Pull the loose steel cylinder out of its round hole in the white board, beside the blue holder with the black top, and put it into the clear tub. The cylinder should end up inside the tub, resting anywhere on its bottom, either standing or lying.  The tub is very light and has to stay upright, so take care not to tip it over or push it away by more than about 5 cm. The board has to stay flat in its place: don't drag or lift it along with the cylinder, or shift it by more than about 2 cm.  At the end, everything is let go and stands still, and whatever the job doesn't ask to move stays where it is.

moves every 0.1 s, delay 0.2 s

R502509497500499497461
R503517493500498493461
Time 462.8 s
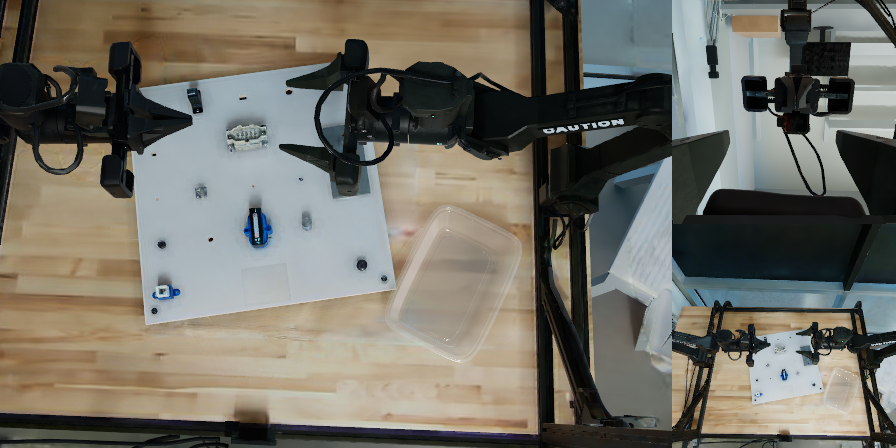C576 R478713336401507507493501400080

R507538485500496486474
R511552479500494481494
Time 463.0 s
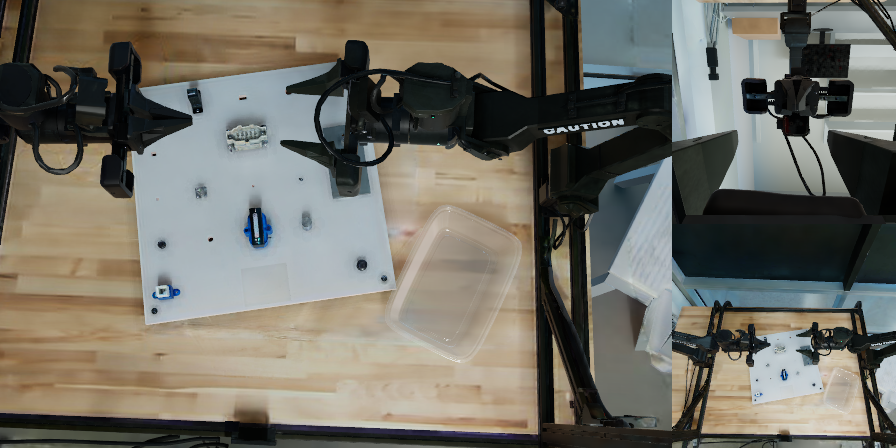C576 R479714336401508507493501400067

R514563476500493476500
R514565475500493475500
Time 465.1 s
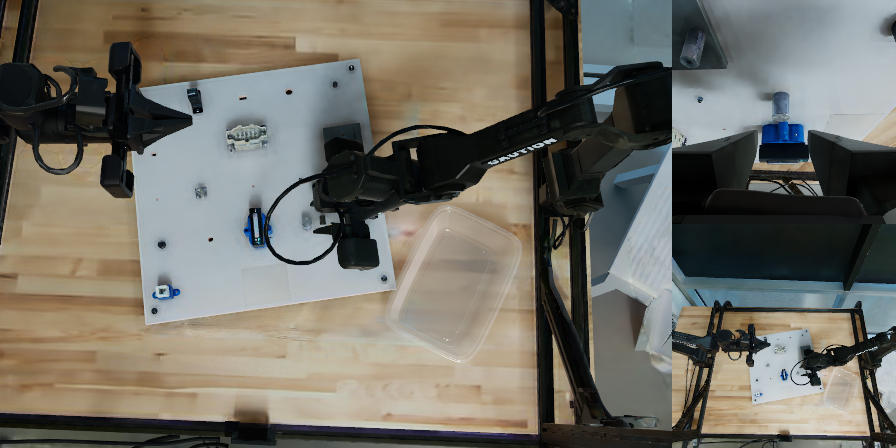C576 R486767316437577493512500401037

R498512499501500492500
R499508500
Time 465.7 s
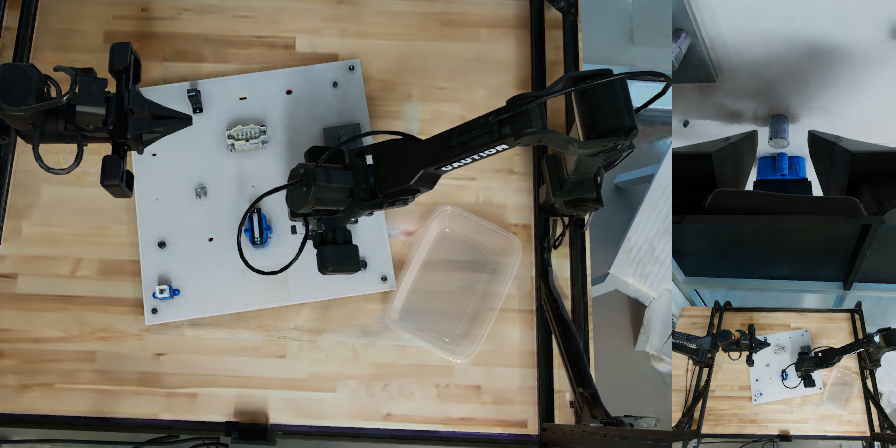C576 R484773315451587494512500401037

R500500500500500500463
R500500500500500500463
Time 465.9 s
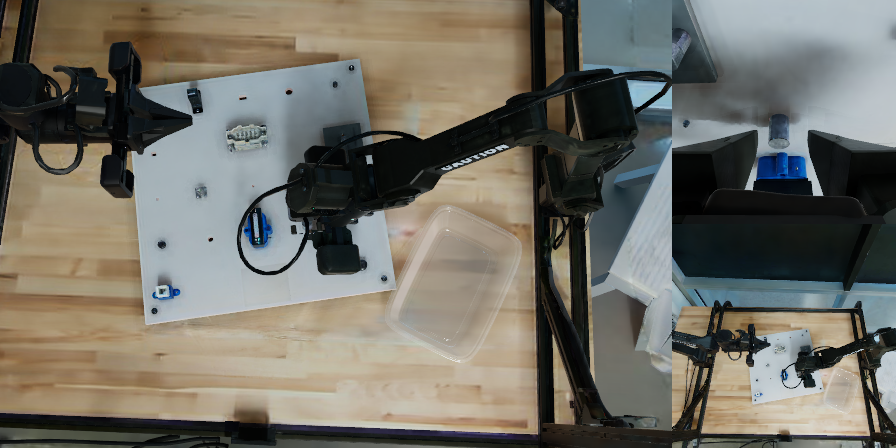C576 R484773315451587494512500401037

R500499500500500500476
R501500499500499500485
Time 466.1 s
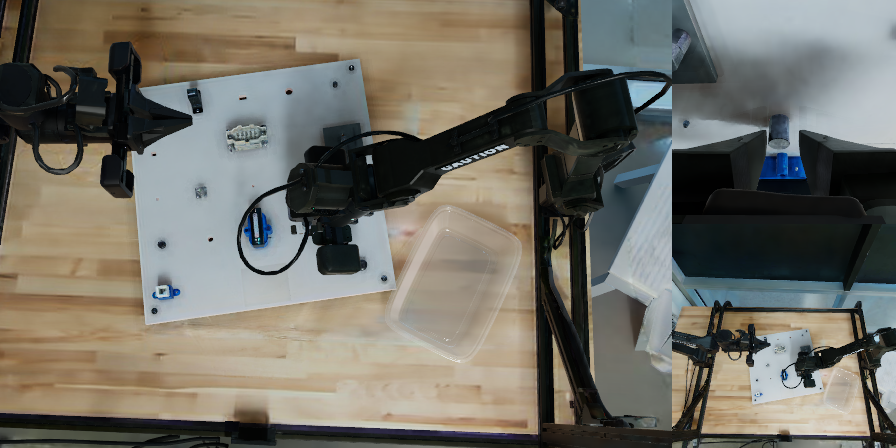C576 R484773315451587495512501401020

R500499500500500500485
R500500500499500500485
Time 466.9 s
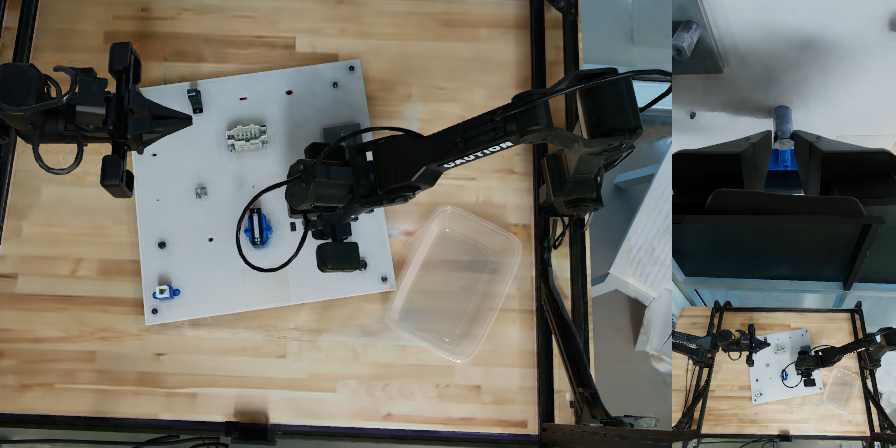C576 R484771316451587494512500401016

R500475500
R500482500
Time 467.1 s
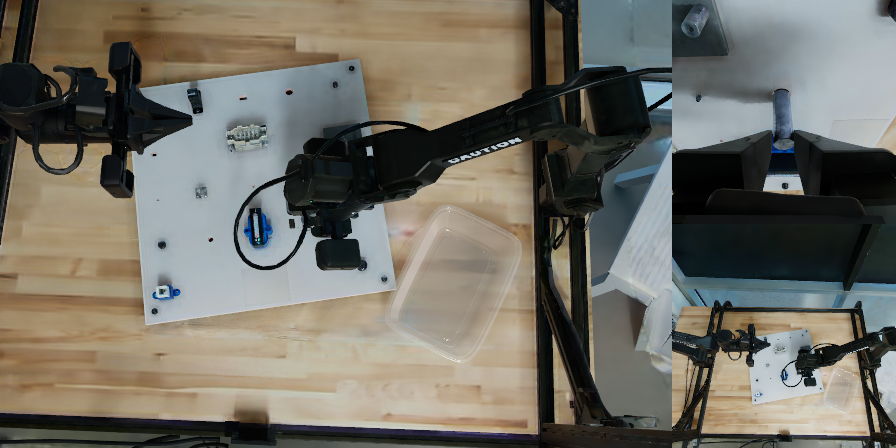C576 R484764315451587494512500401016

R500491500
R500496500
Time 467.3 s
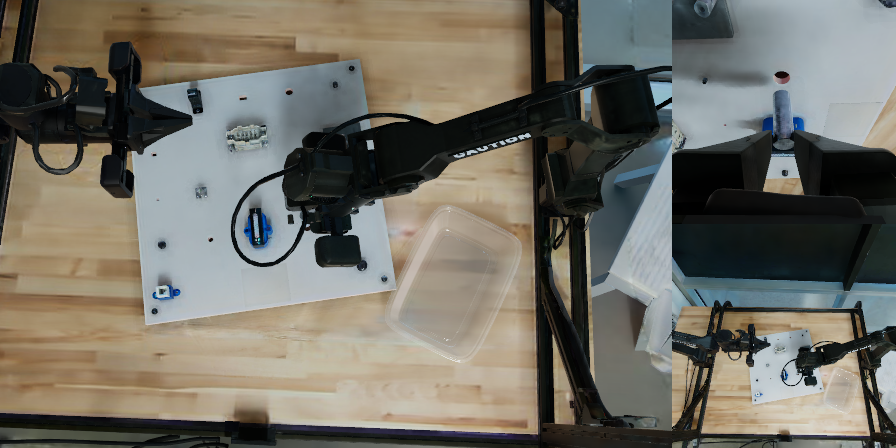C576 R484760315451587494512500401016

hold
hold
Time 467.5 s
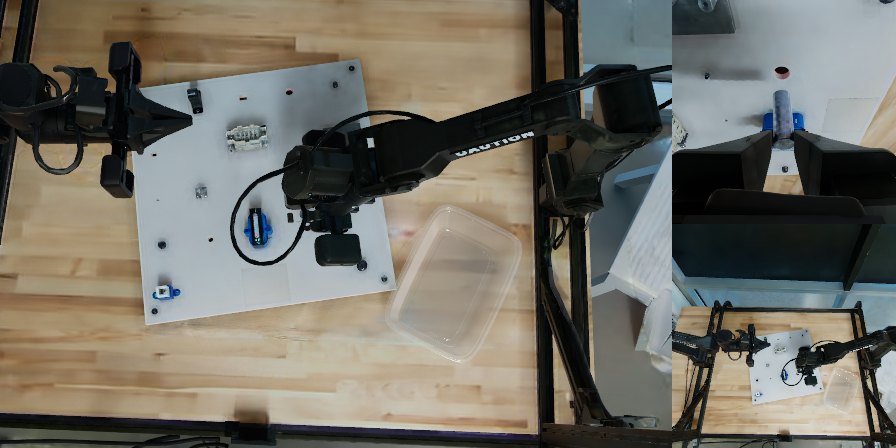C576 R484758315451587494512500401016

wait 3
R506495497500498500490
R512490494500496500490
R528484488501492500490
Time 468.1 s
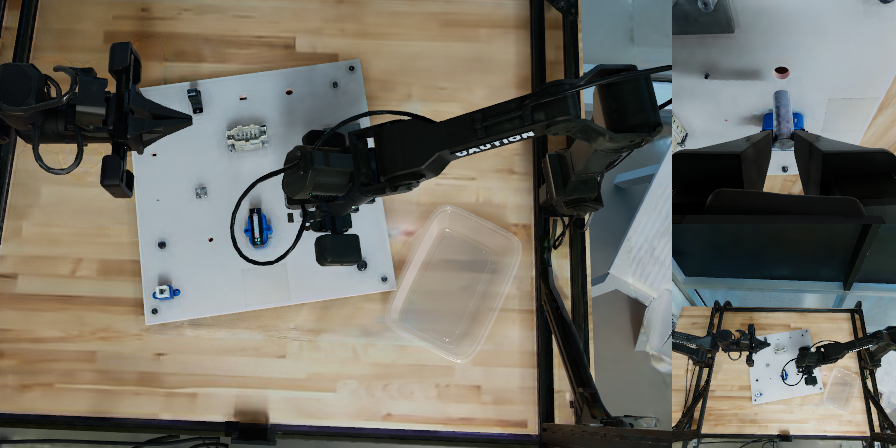C576 R484758315451587494512500401016

R541481482500489500490
R552486477500486500490
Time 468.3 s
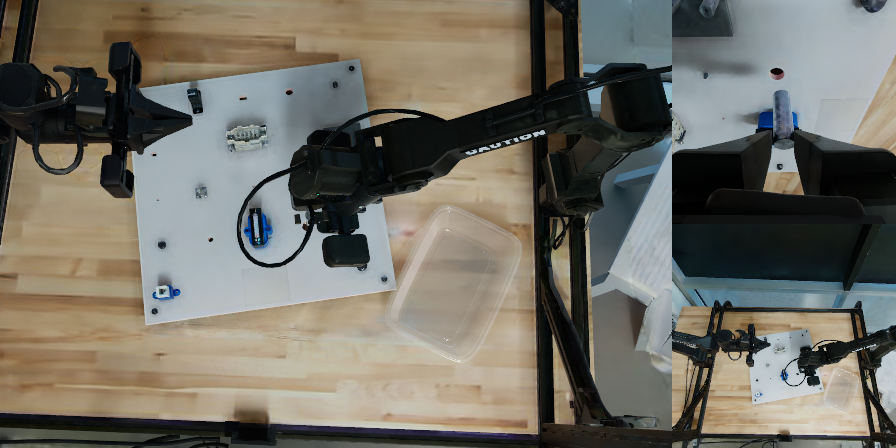C576 R487755314451587492516500401016

R557492474500485500490
R560498473500485500490
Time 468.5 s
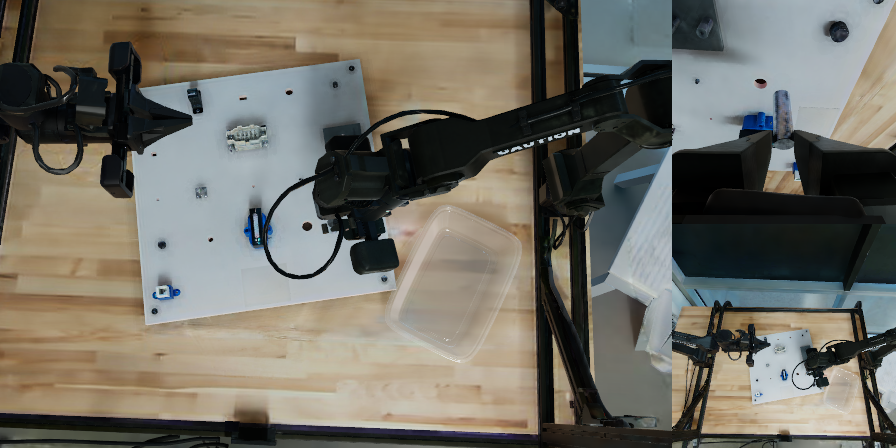C576 R496751310452587488524500403016

R560499474500485500490
R558504475500485500490
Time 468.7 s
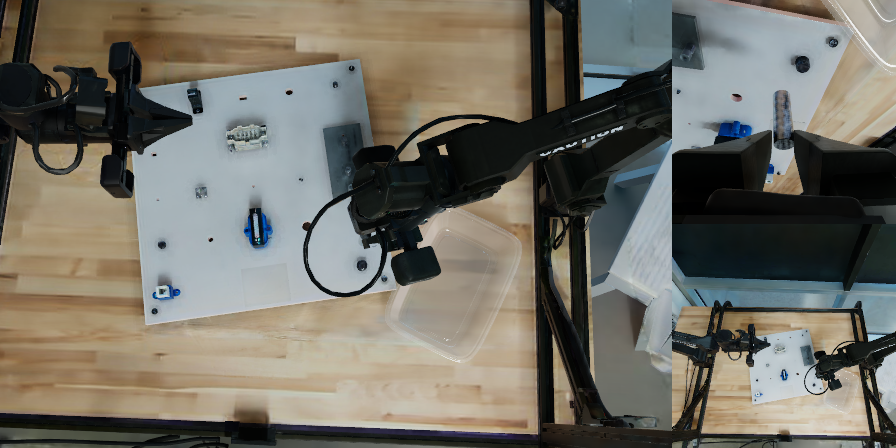C576 R508750304453587483535500406016

R556508476500486500490
R542523482500488500490
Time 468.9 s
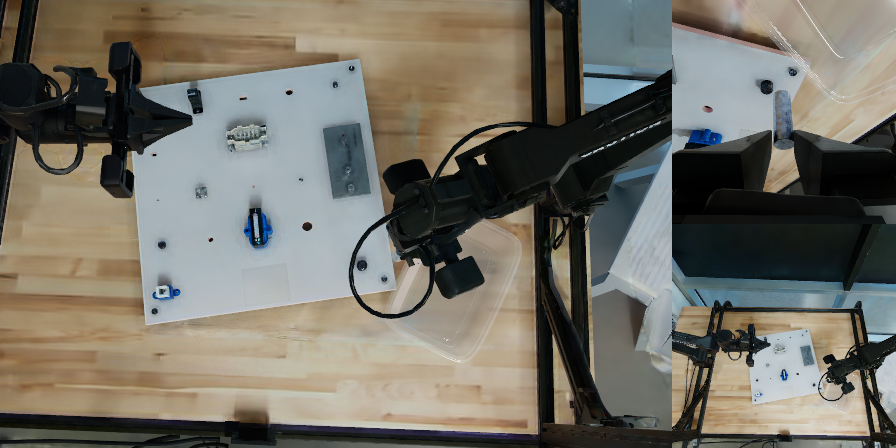C576 R520750299455587478545500411016

R528534488500489500490
R513538495500493500490
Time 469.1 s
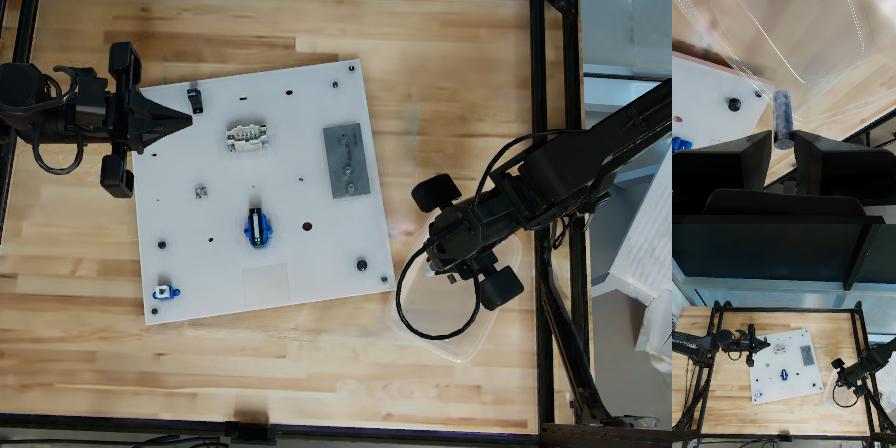C576 R531752294458587474553500415016

R505535498500496501490
R500529499
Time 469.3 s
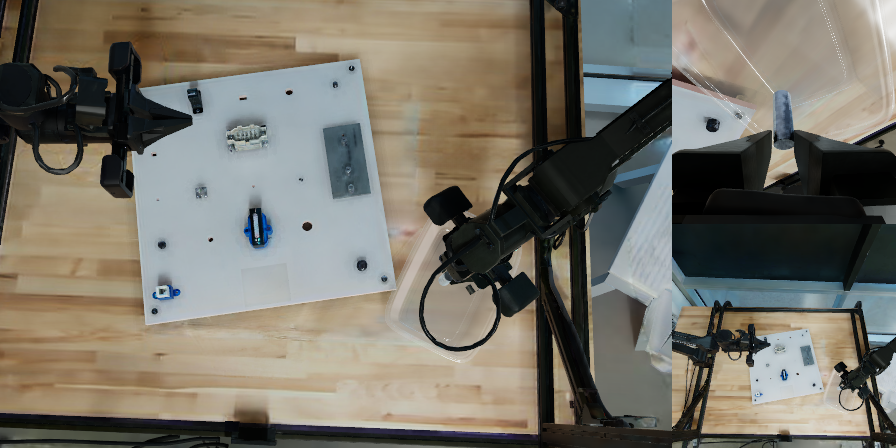C576 R535758293459587472557500418016

R500524500
R499515500
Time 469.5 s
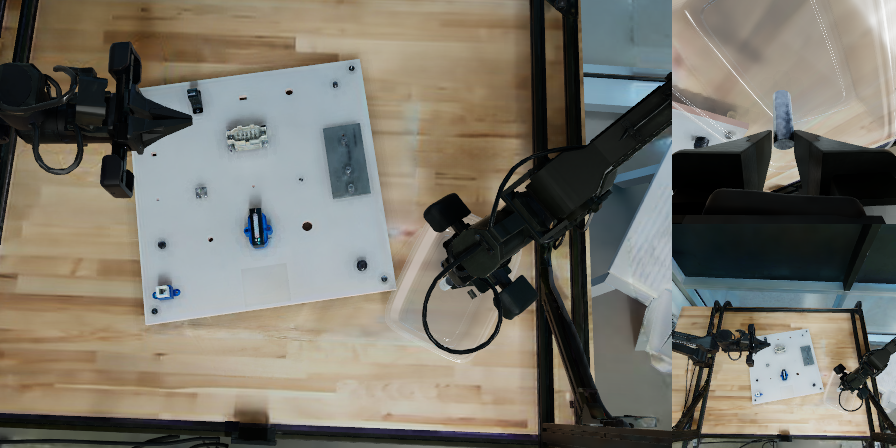C576 R536766292460586470560500420016

R500511500
R500505500
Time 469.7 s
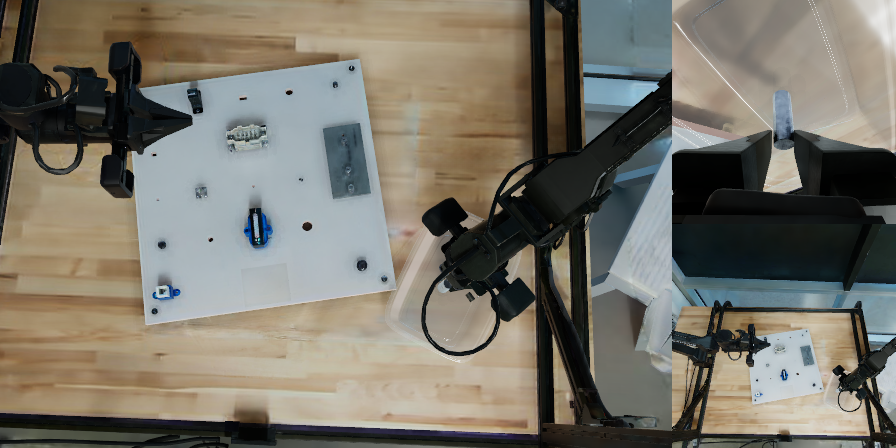C576 R536770292460586470560501420016

R500502500
hold
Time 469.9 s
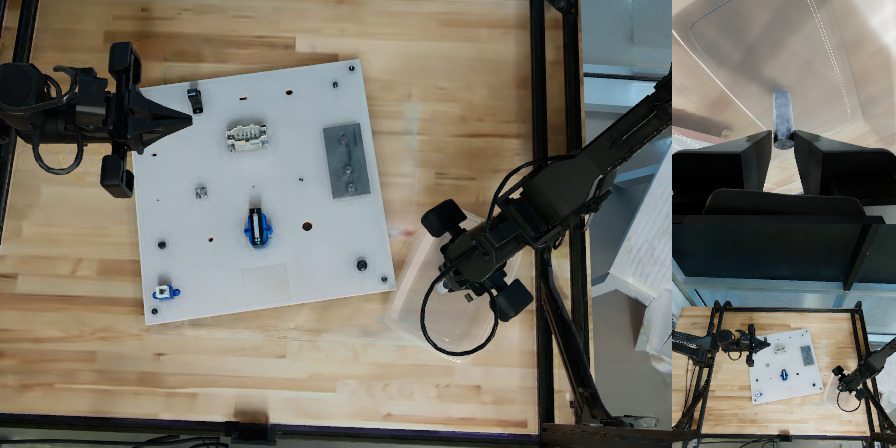C576 R536772292459586470561501420016

hold
R500501501500500499523
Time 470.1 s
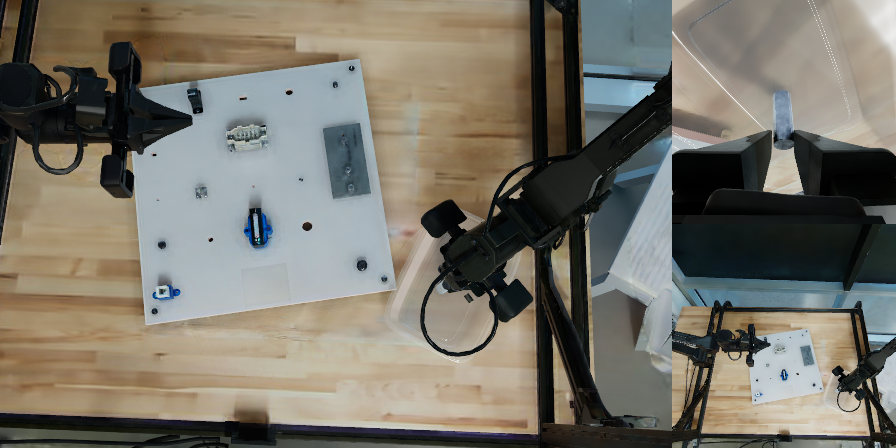C576 R536772292459586470561501420016

R500501501500500499523
R500501500500501500519
hold
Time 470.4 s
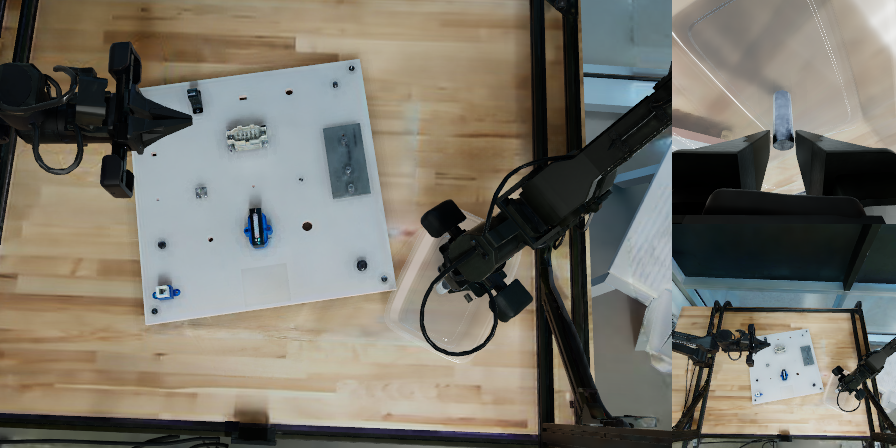C576 R536772292460586470560500420027

hold
hold
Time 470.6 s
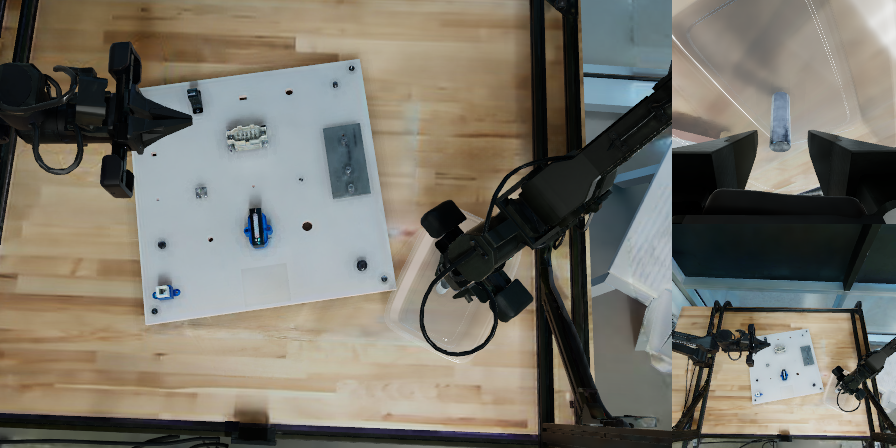C576 R536773292460586470561500420037

hold
R500491500
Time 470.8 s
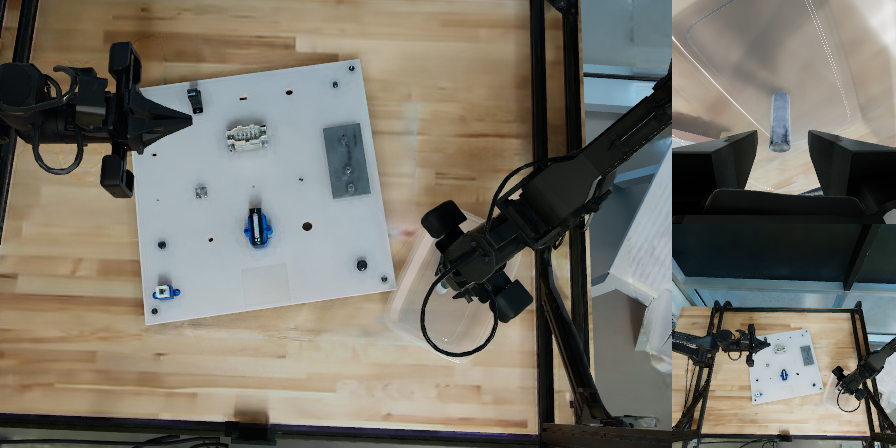C576 R536773292460586470560500420038

R501485501
R503467502497500504500
R505454504493499509500
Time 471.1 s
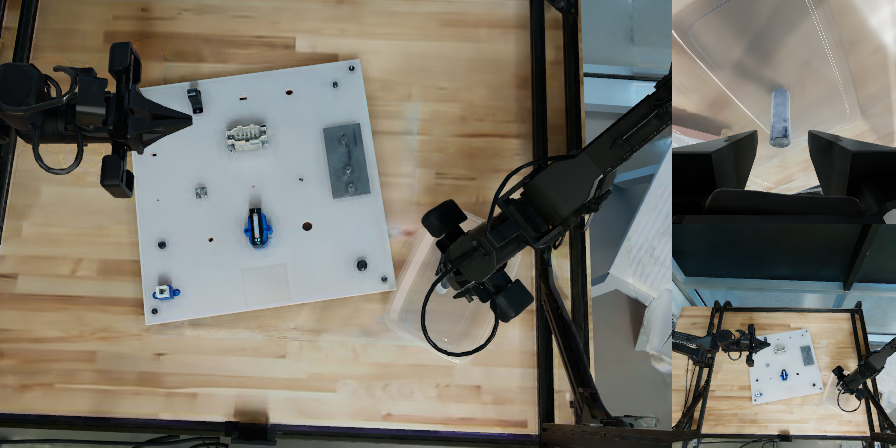C576 R536771292460586470560500420038

R510449508490500513500
R514451511488500515500
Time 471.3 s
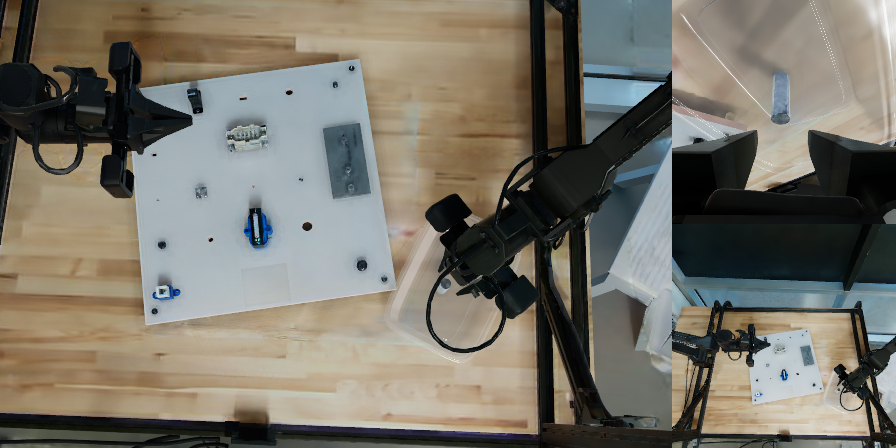C576 R537763293456584467560500420038

R512464508491500512500
R507476506494500508500
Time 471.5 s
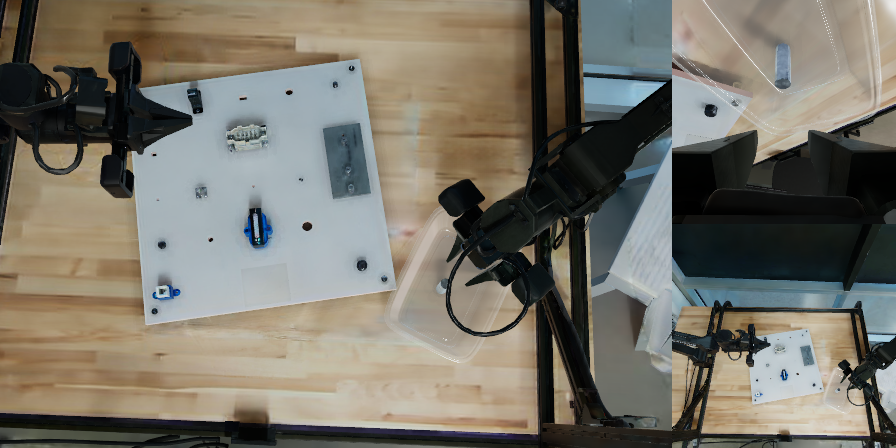C576 R538755294450579463560500420038

R503489502497500504500
R501497501
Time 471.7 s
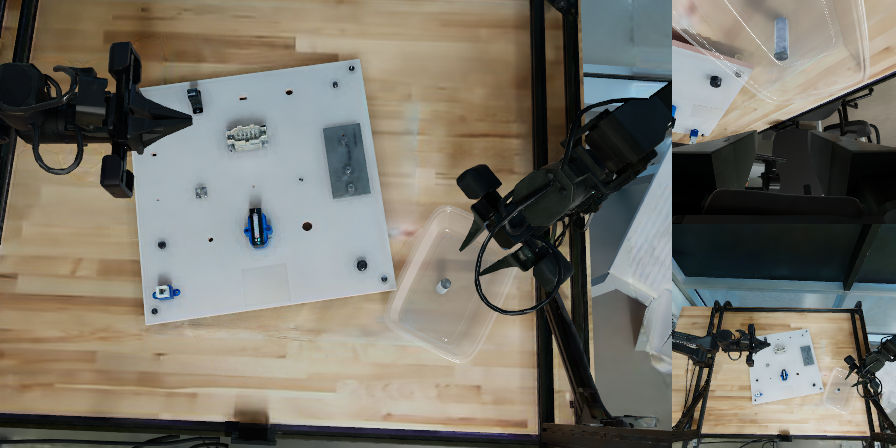C576 R541745296442568456560500420038

hold
hold
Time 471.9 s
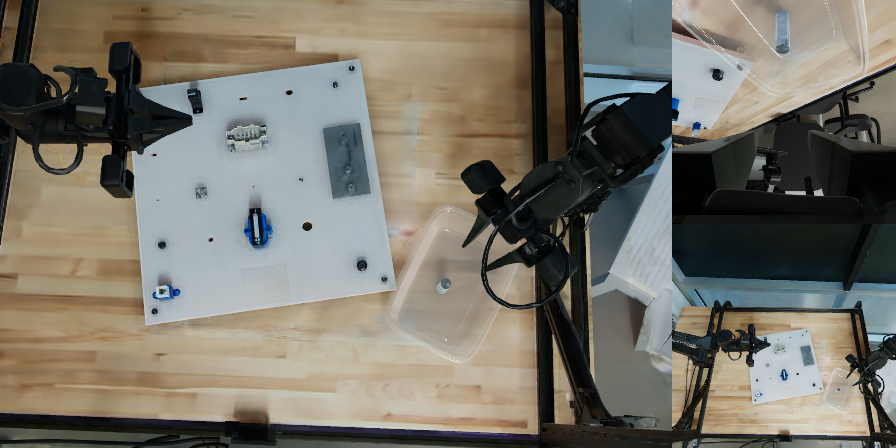C576 R542744296441567455560500420038

hold
hold
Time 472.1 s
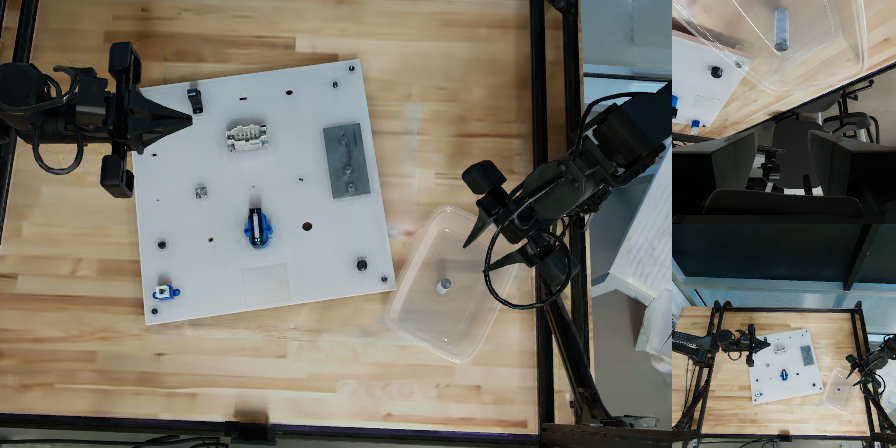C576 R542743296440566455560500420038

hold
hold
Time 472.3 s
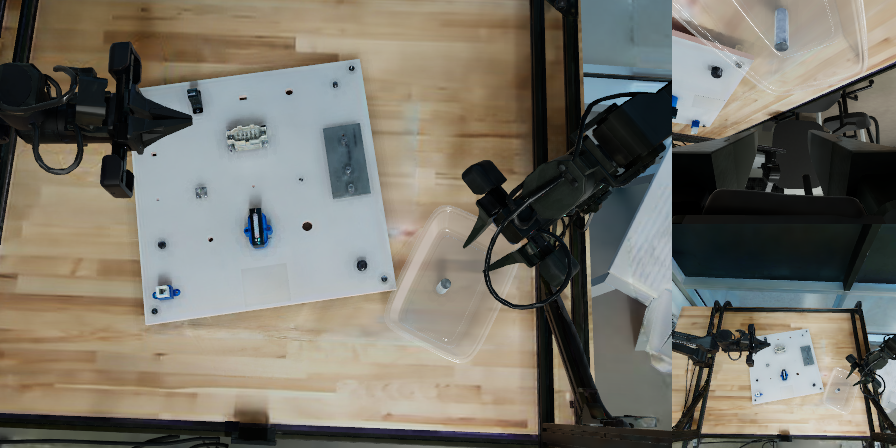C576 R542743296440566455560500420038

hold
hold
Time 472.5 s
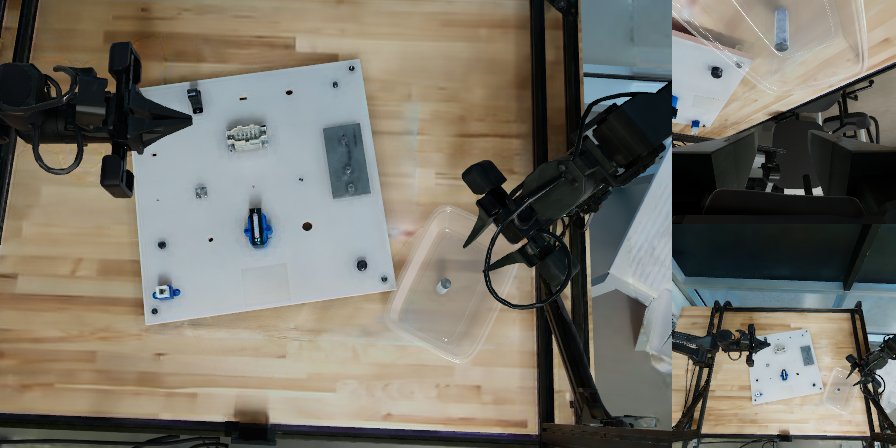C576 R542743296440566455560500420038

hold
hold
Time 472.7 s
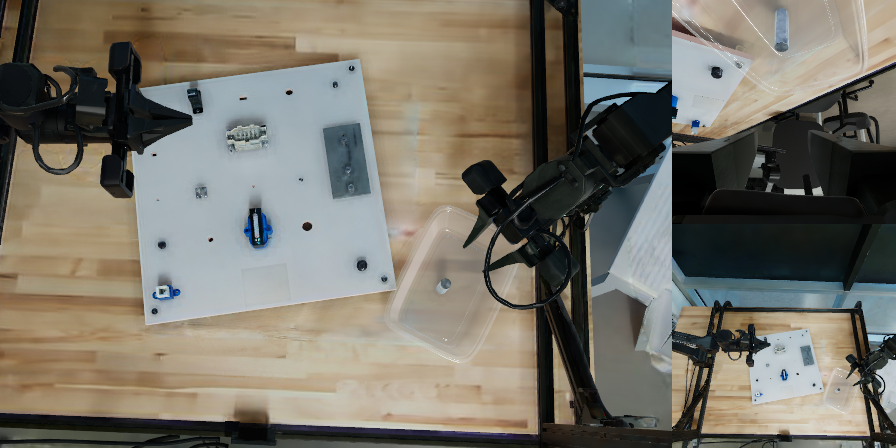C576 R542743296440566455560500420038

hold
hold
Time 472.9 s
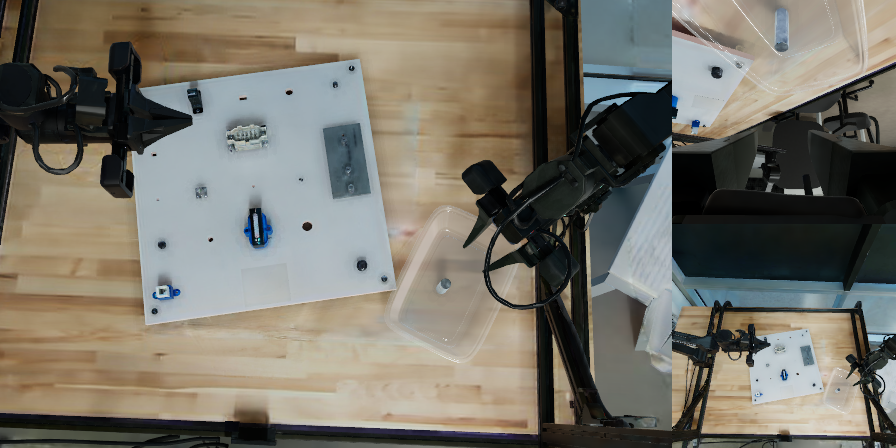C576 R542743296440566455560500420038

hold
hold
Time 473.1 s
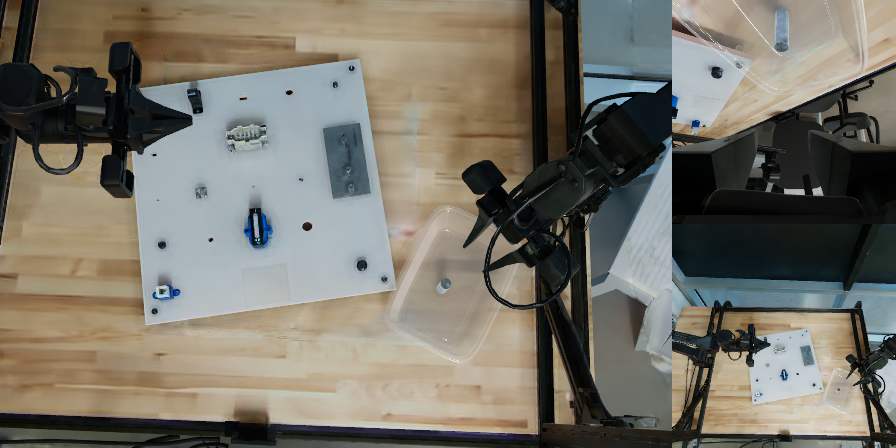C576 R542743296440566455560500420038

done
